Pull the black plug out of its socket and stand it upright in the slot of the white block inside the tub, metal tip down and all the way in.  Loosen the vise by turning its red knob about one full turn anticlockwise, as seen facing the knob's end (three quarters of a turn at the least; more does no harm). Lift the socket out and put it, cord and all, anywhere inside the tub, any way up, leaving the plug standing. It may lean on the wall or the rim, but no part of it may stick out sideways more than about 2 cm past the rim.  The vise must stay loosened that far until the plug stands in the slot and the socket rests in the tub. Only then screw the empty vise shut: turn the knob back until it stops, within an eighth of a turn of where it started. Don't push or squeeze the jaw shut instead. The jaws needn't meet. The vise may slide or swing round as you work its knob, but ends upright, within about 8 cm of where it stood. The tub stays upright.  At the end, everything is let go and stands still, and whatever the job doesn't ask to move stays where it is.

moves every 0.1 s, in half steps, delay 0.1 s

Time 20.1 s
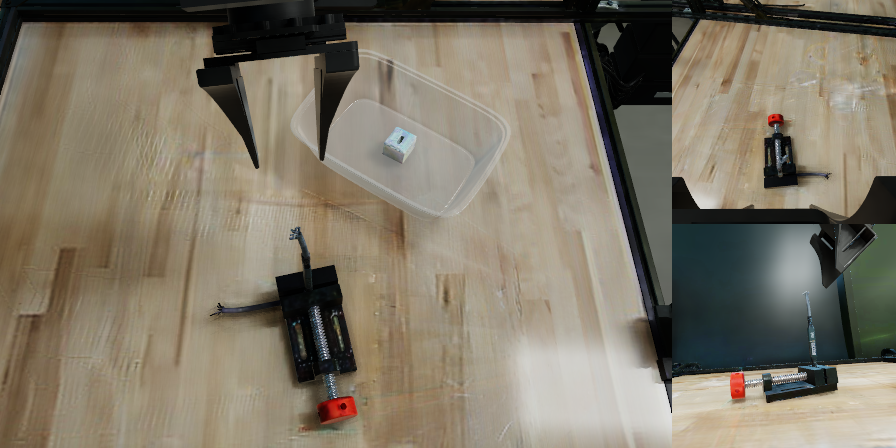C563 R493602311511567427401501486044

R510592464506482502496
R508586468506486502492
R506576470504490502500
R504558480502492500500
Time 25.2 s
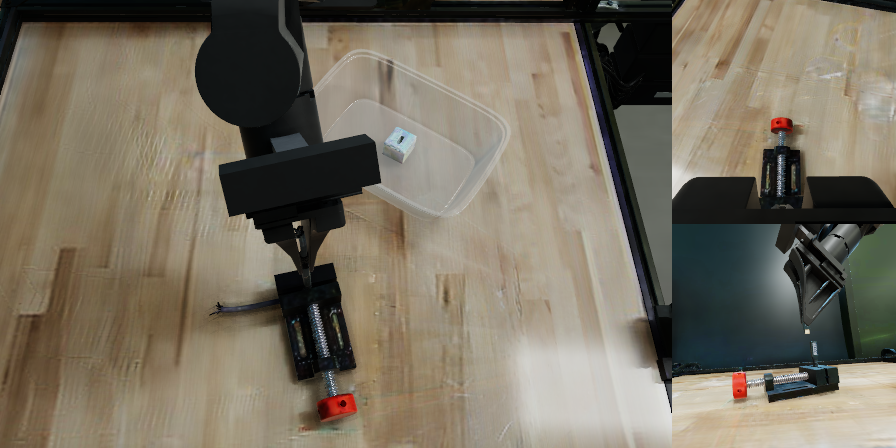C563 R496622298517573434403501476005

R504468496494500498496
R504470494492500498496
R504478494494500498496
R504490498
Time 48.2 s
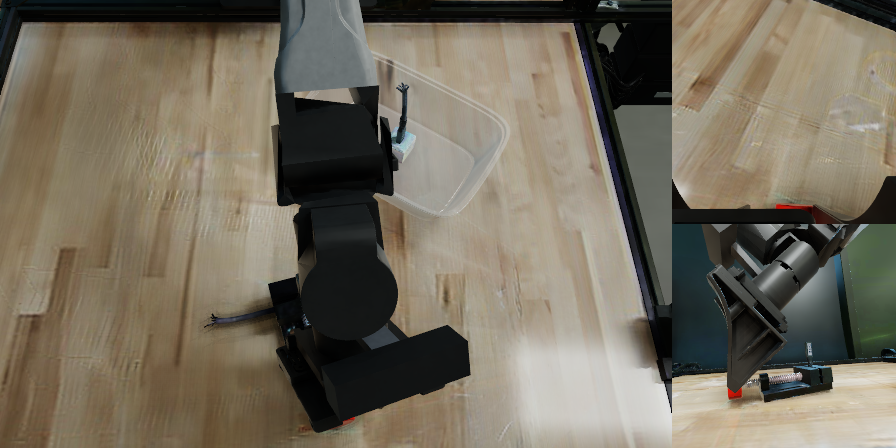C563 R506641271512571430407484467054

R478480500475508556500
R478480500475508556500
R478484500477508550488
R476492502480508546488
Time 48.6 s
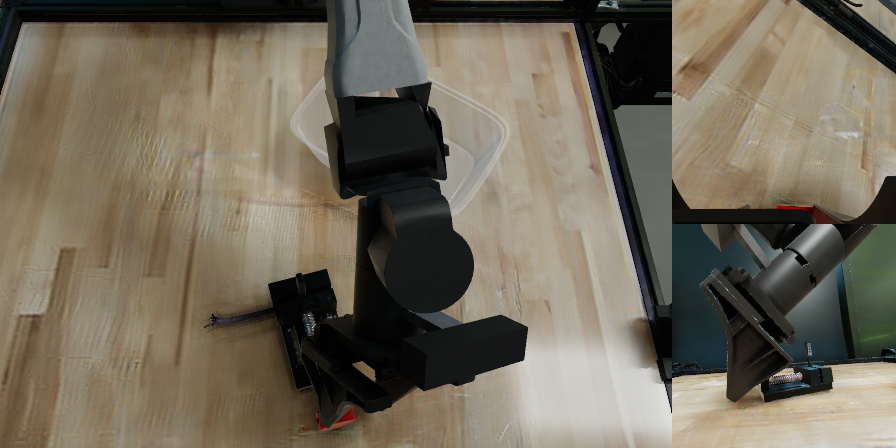C563 R506641271495564423415456470051

R476498502486508534495
R476512506494506524507
R478526510498504518500
R478532514502504514500
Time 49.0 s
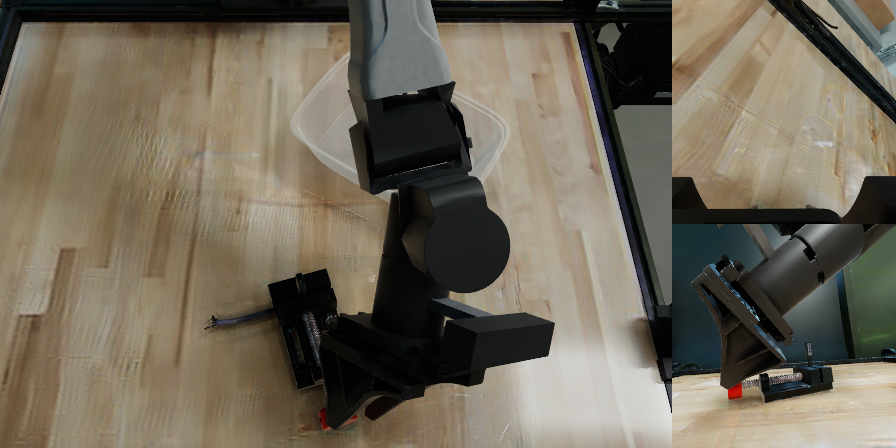C563 R505638269485554417423442476042

R482534516506502510500
R484530516506502506500
R486526516506502506500
R486526516506502504500
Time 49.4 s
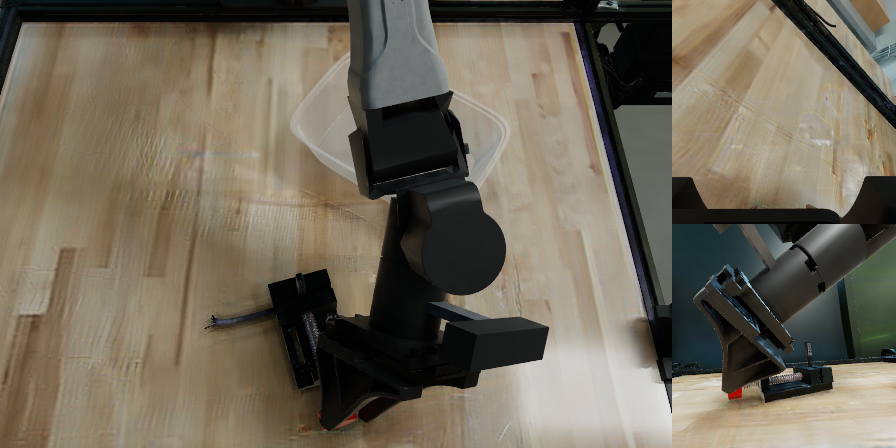C563 R504639269483553417424439476042

R486526516508502504500
R486526516508502504500
R486526516508502504500
R488526516508502504500
R490524516506502504500
R492518512506502504500
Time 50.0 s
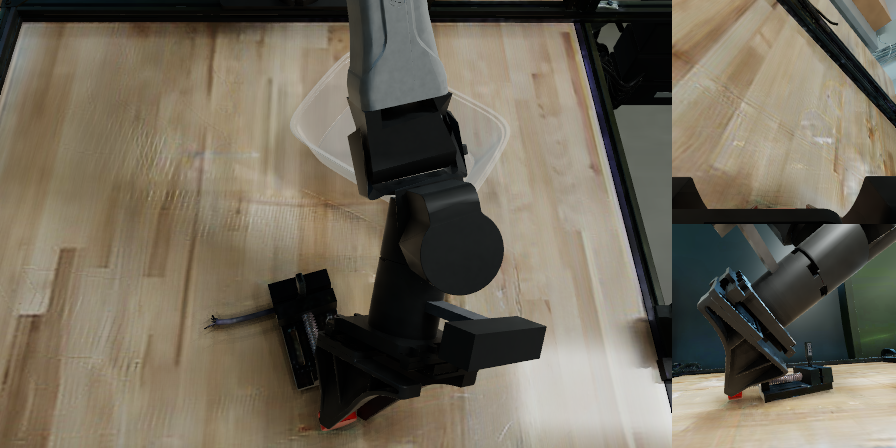C563 R504641270483554418425439476042

R494508506
hold
hold
hold
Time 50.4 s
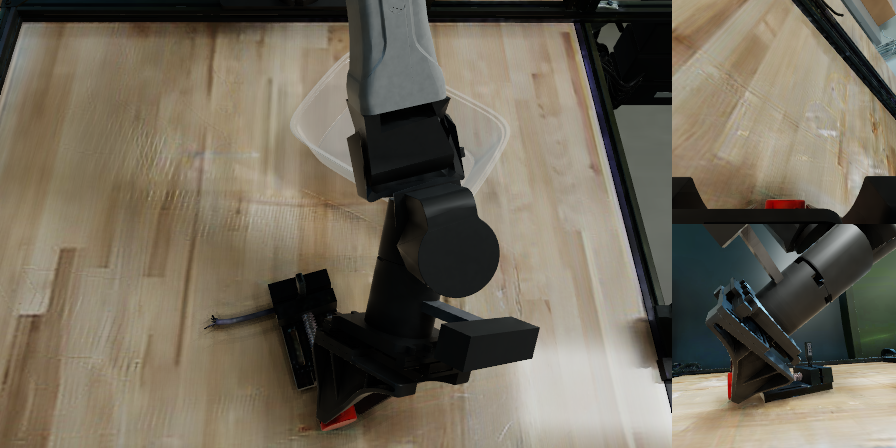C563 R503643271481555419426438475042

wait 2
R502498498
R502498496
R502496494
R502496490
R500496490
R500498490
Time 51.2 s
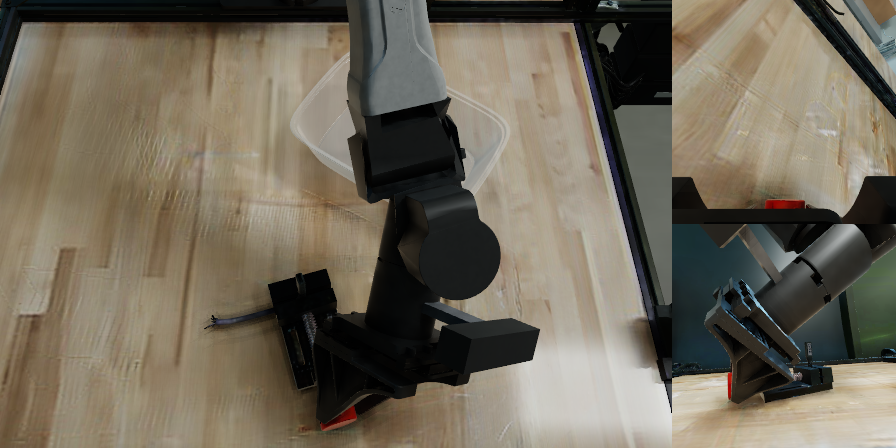C563 R503643271481556419426438475042

R498498494
R498498494
R498498494
R498498494
R498498494
R498498494
R498498496
hold
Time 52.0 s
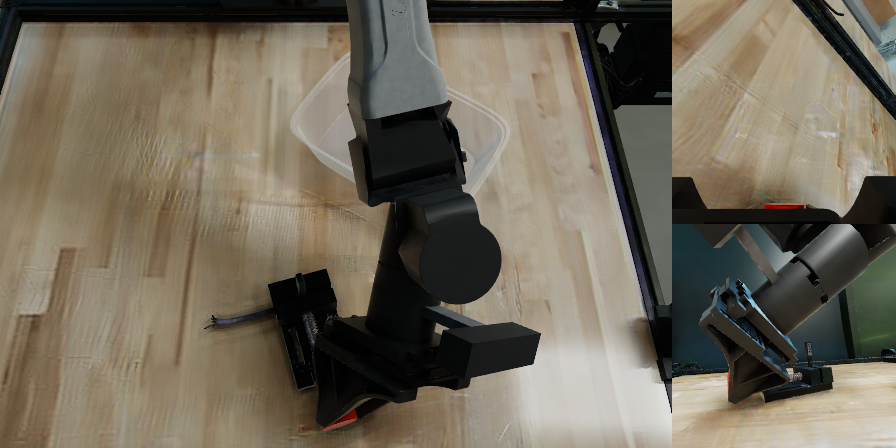C563 R503643270481556419426438475042

hold
R504498498
R504498498
R504498498
hold
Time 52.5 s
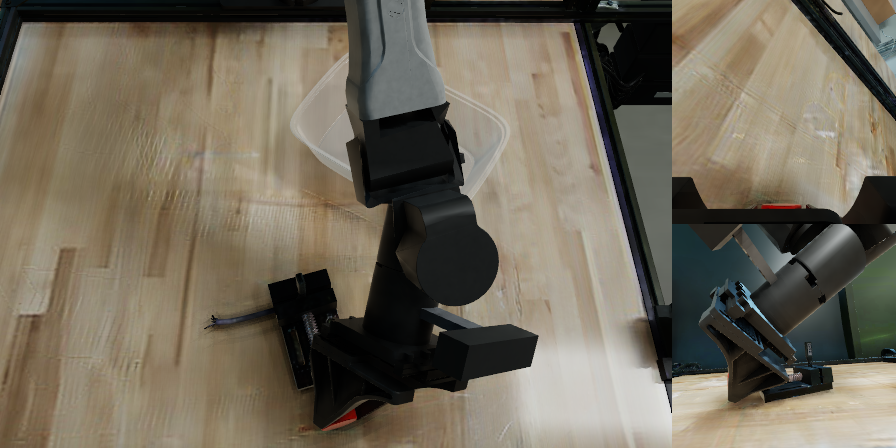C563 R503643270481555419426438475042

hold
hold
R502500500500500498476
R502500500500500498476
R502498500498502500486
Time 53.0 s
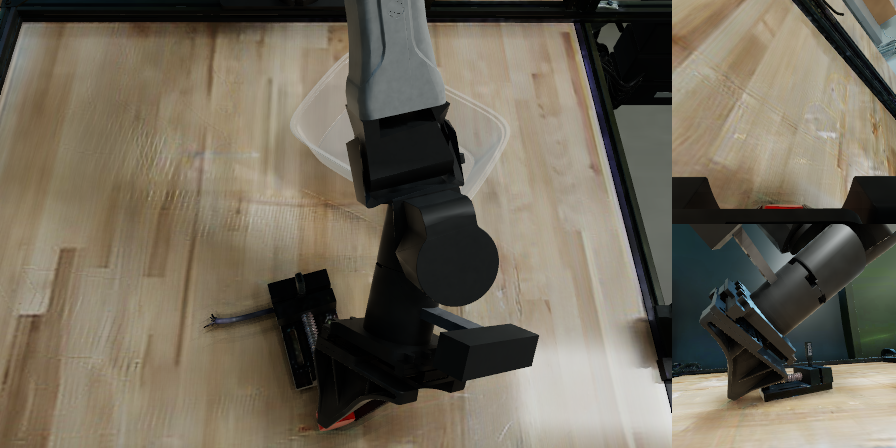C563 R503643270481556419426438474033

R500496500498502500488
R500496500498502500488
R500496500498502500488
R500496500498502498490
R502498500500502496490
R502498502504500488490
R506500502506500480490
R510502504512498466490
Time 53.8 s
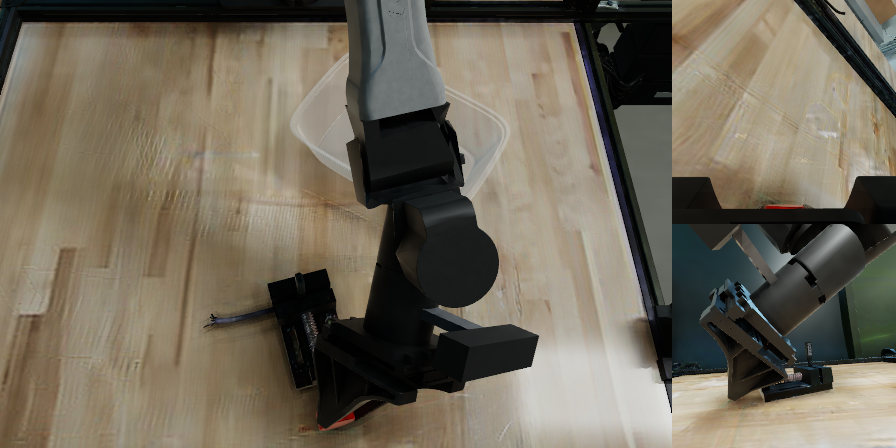C563 R503643270481556420425439474032

R512502506518498456490
R514504510521496446490
R514504516523494442490
R516506520525492440490
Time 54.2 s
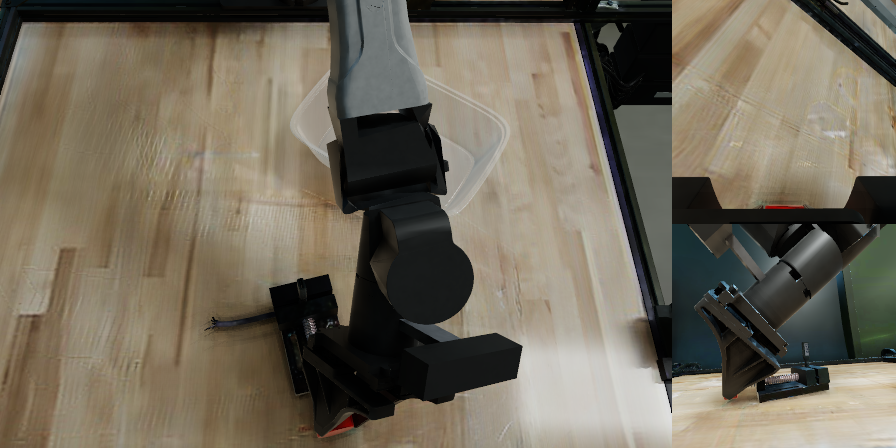C563 R503643269491562422415455474032

R516506522527492440490
R516506522527492442490
R516506524527492442490
R516504522525494442490
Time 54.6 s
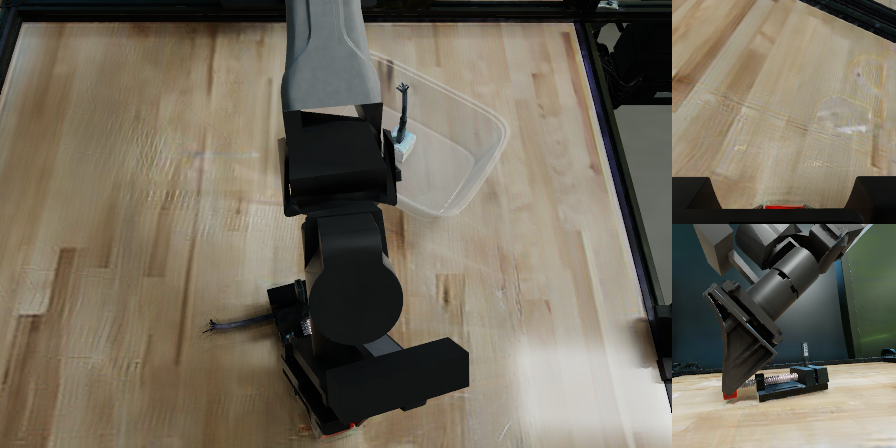C563 R503643269510569429406482470032

R518504518525494442490
R518502514523494442490
R518502514523494440490
R518502514523494440490
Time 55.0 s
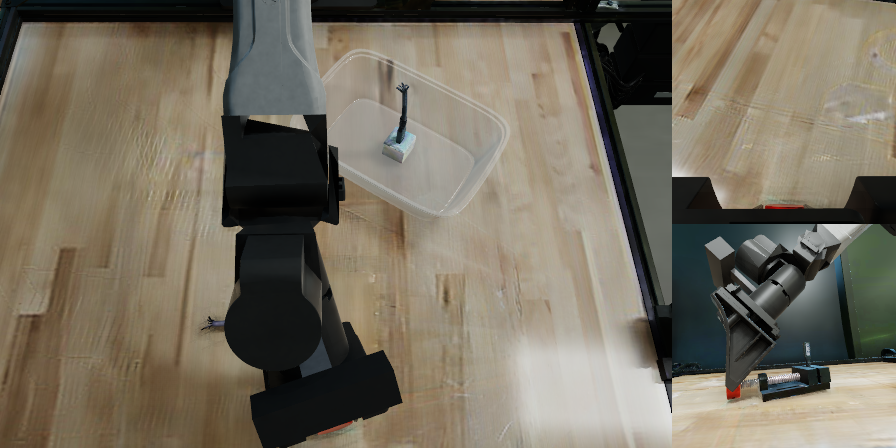C563 R502643269528571436405511470032

R516500512523494440490
R516498512523494440490
R516498512521494442490
R514496512519494442490
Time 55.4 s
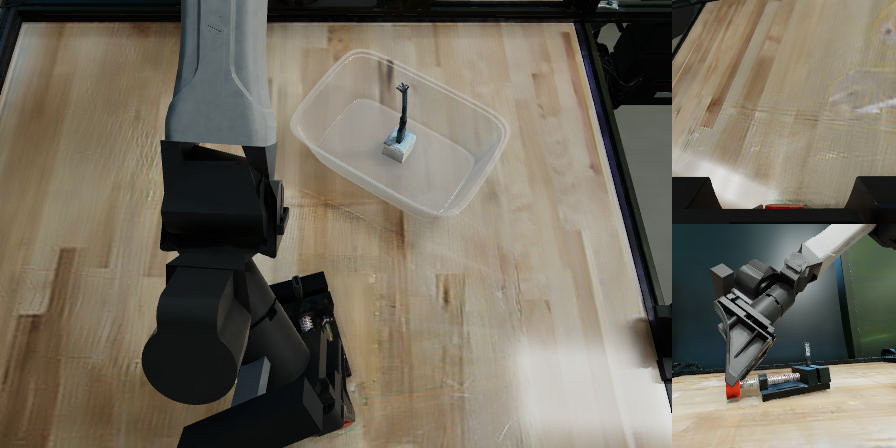C563 R503643269547567442412539473032

R514496510519494442490
R512494510519494442490
R512494508519494442490
R512494508519494442490
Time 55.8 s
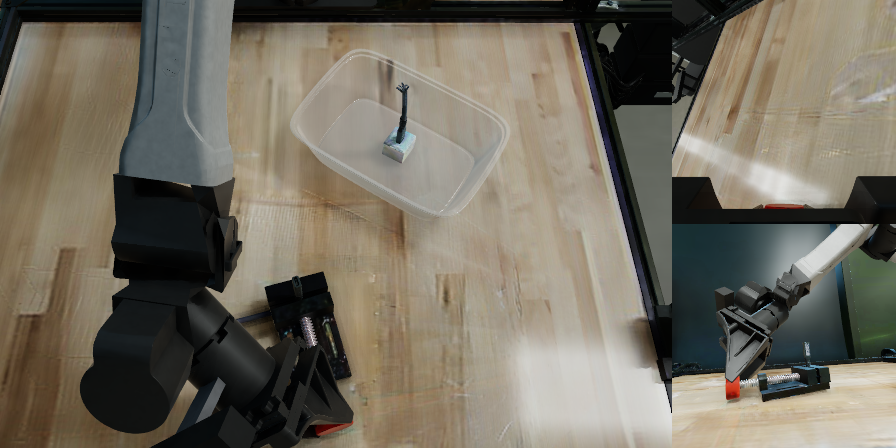C563 R503643269564557448426563478032

R510494508517494444490
R508494508515496450490
R508496508514496456490
R508498508510496468514
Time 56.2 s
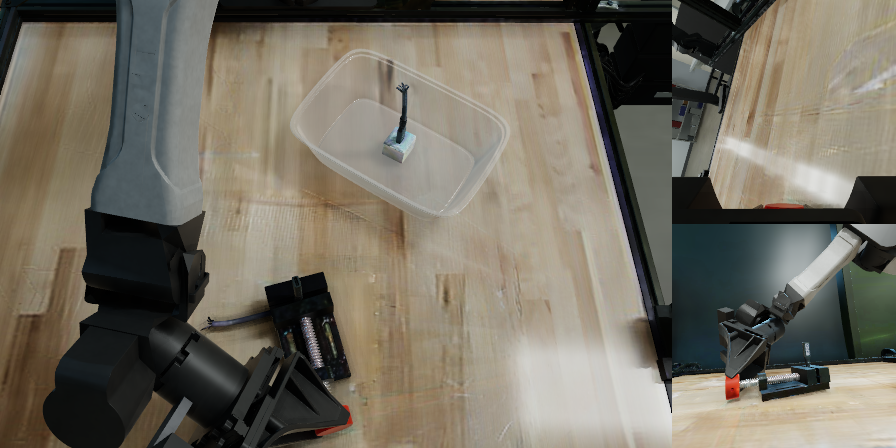C563 R502643269576543451443581484032

R508500508508496478512
R506500508504494494511
R500508506502496506500
R496502504496494520505
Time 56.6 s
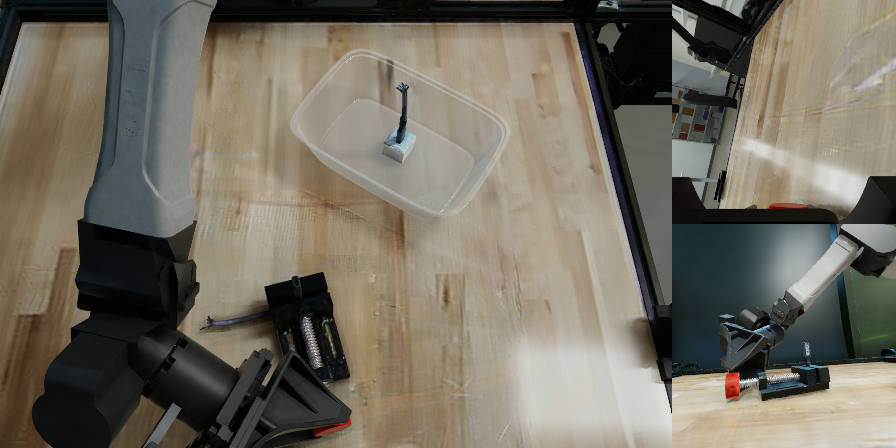C563 R502642269580538453451586485043

R492498502492492532505
R488494500486494544507
R482492496481496552505
R480486492475500558507
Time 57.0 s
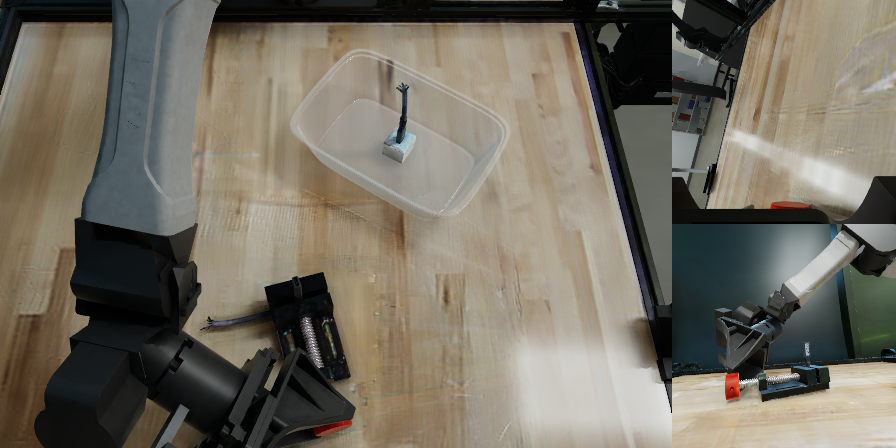C563 R503642270577545455443580481049

R476482488471504562505
R480480490469504562500
R482478492471504560500
R490478490471502560500
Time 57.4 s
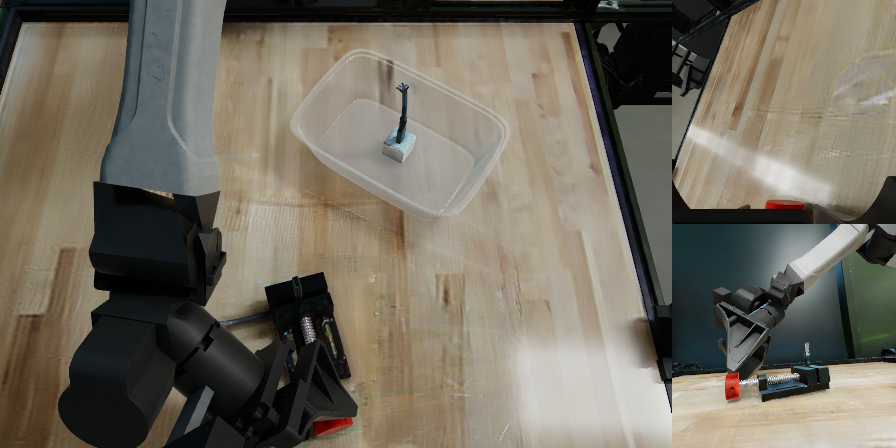C563 R501641269563560450424559474054

R496476490469502560500
R496476492469502558500
R492474492469502558500
R488470488469504558500
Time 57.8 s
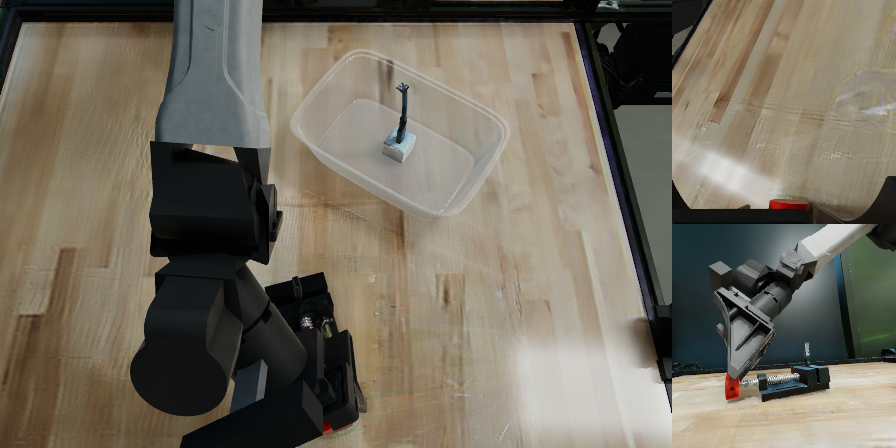C563 R503642270546569445411534468054

R488468488469504558500
R490466490469504556500
R490464490469502556500
R490466490469502556500
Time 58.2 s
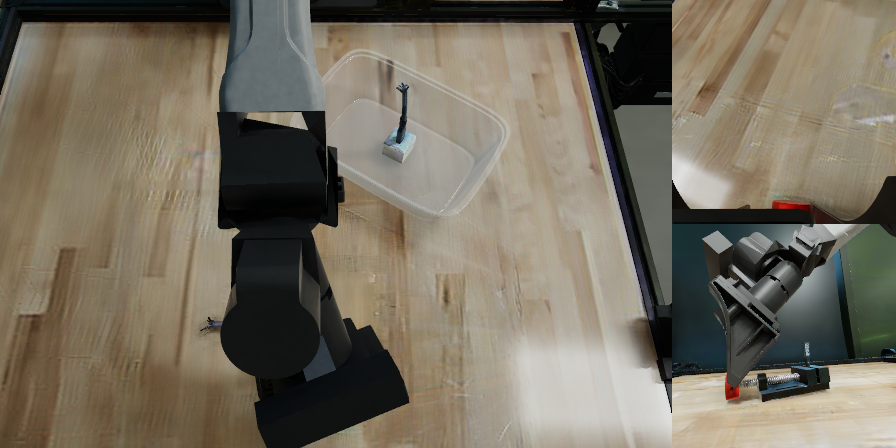C563 R504642270527573437406505466054

R488466490469504556500
R488468492469504556500
R488470492469504556500
R488470492469504556500
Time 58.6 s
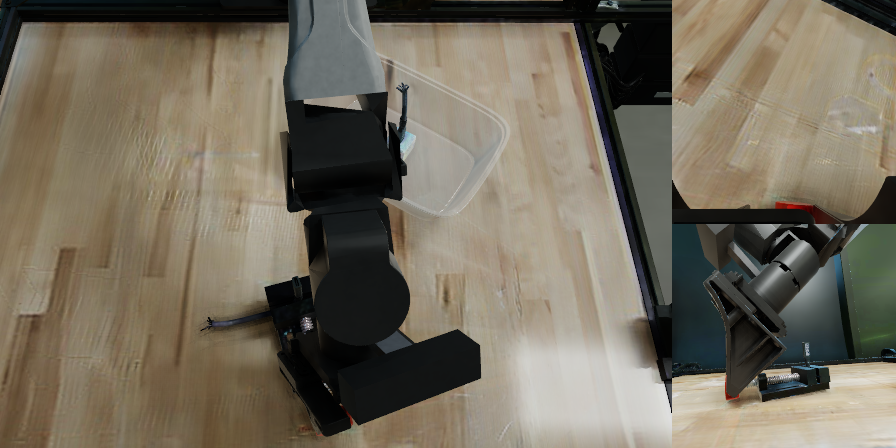C563 R505642270508571430409477465054

R488472492469502554500
R490474492470502548488
R488480492474502542488
R488482494480502530495
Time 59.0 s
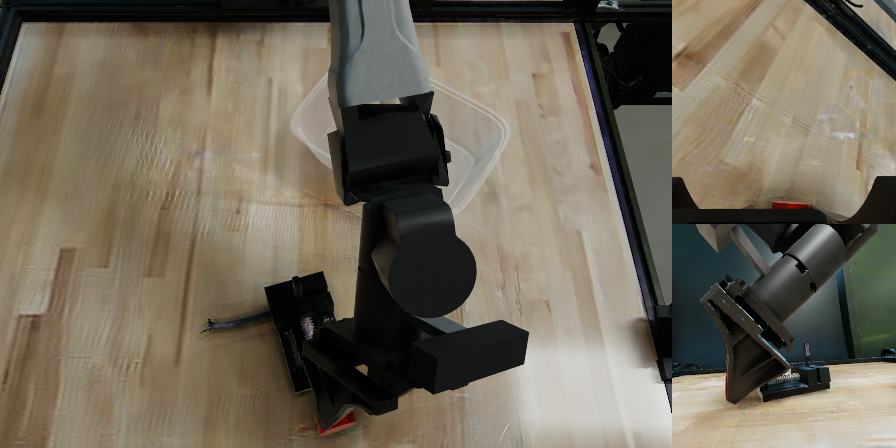C563 R504642270491563423419451469042

R492496498486500522507
R490508500492498518500
R490514504496498514500
R490518504498498510500
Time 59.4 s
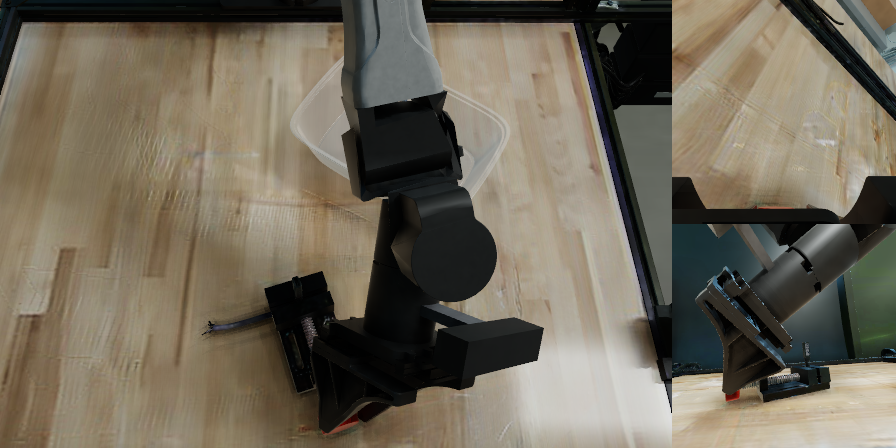C563 R504640269486556418424441473043

R490518506500500506500
R490518508
R492518508
R494518510
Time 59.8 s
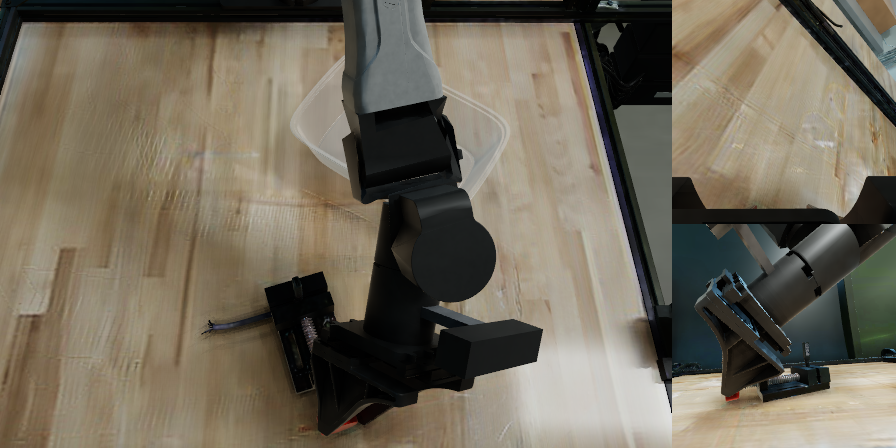C563 R504640269485555418425439473043

R494518510
R494518510
R494516510
R496516508
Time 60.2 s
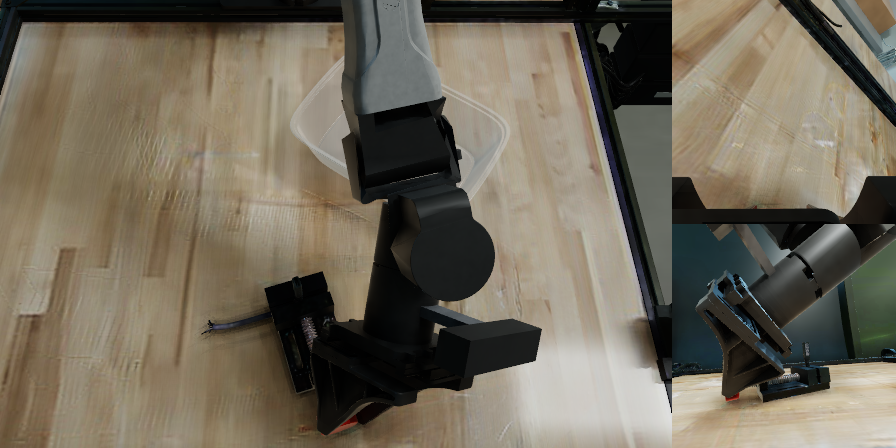C563 R504641269485555418425439473043

R498510504
hold
hold
hold
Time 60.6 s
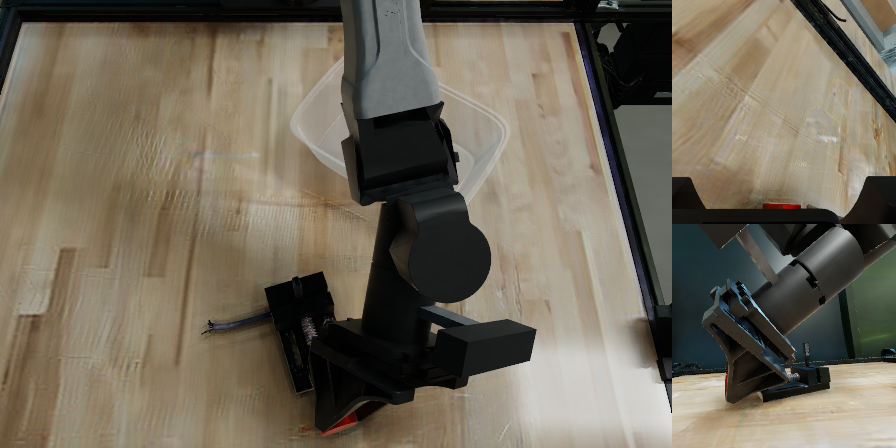C563 R503643270484555418426438473043

hold
hold
R500500502500500500476
R500500502500500500476
R500498500500500500486
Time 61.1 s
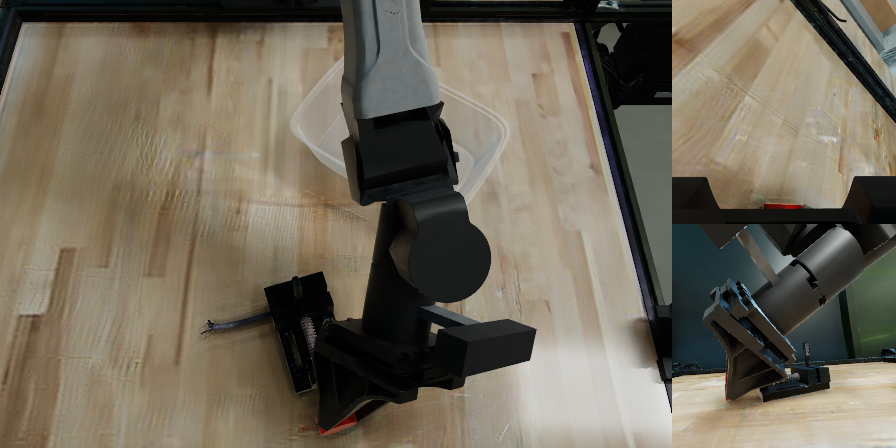C563 R503643270484555418426438472033

R500498500500500500488
R500498500500500500488
R500498500500500500488
R502498500502500498490
R502498500502500496490
R504500502506500488490
R506502504510500480490
R510502506516500466490
R512504508522500456490
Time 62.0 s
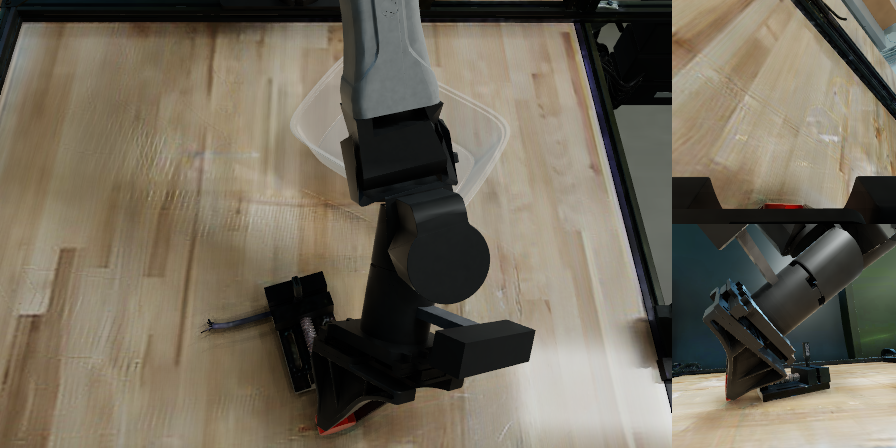C563 R503643270485556419425440473032

R512504510525498446490
R514504512527496442490
R514504514527496440490
R516504516529496440490
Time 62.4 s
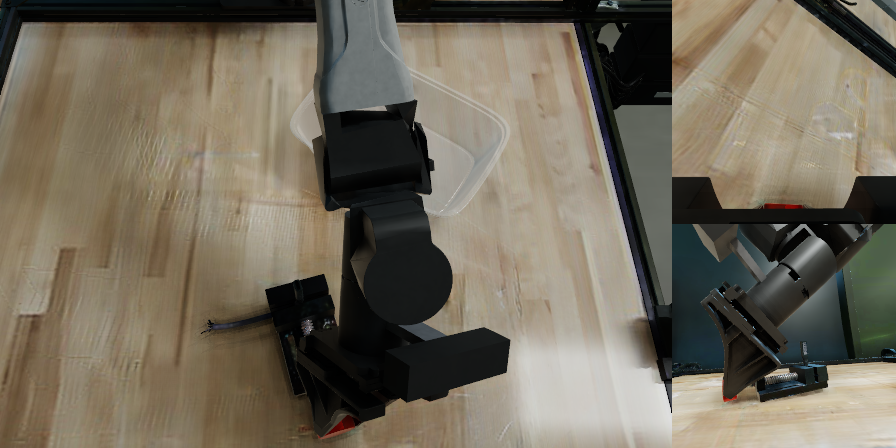C563 R503643269497564424413461470032

R516504518529496438490
R516504520529496438490
R516506518529496440490
R516504514527496440490
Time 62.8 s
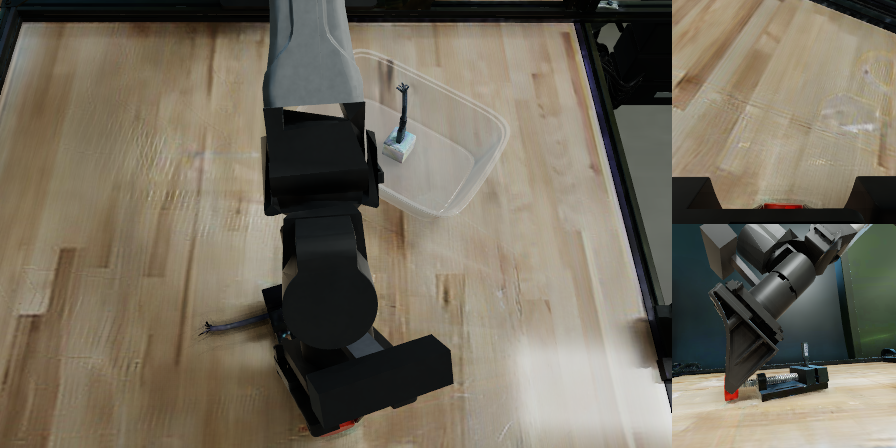C563 R503643269516570431406490467032

R516504512527496440490
R516502512527496440490
R516502512527496440490
R516500512525496440490
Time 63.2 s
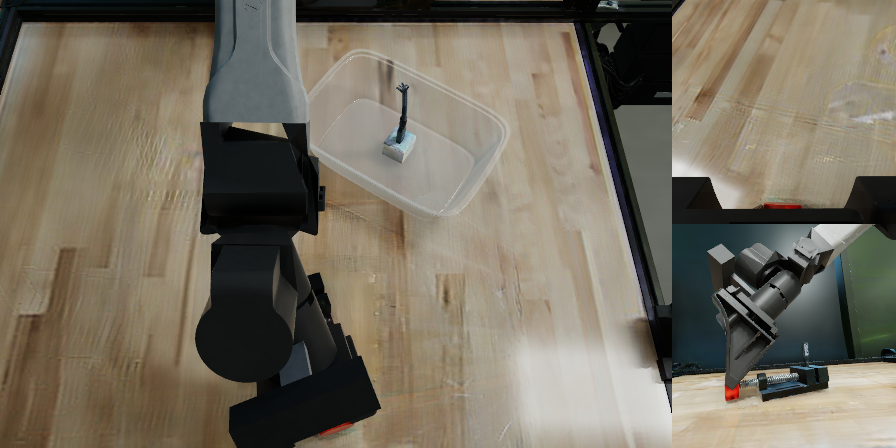C563 R503643269535570438407519468032

R516500512525496440490
R514498510525496440490
R514498510525496440490
R512496508523496440490
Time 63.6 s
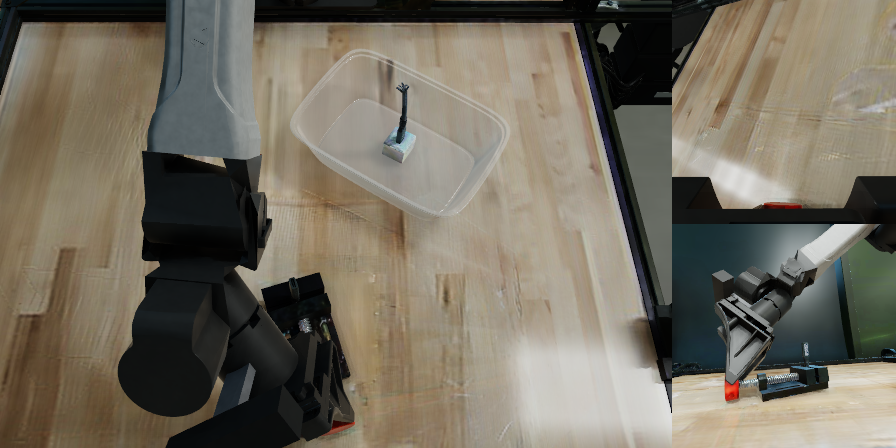C563 R503643269554564445416546472032

R512496508523496440490
R510494506521496440490
R510494506521496442490
R508494504519496444490
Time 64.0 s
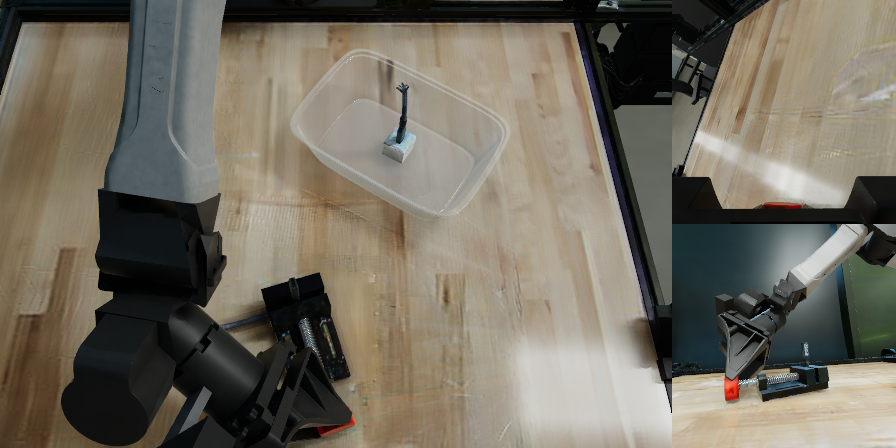C563 R503643269570552450432570478032

R508494504518496452490
R506496504516496460490
R506498504512496472490
R506500504508498482490
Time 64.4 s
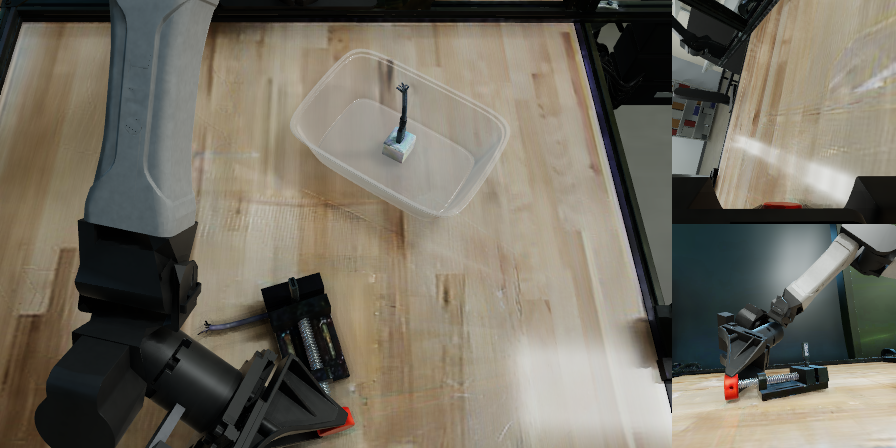C563 R502643269579540453448584484032

R506500504506498488490
R506500504506498490490
R506502504506498492490
R506502504504498492490
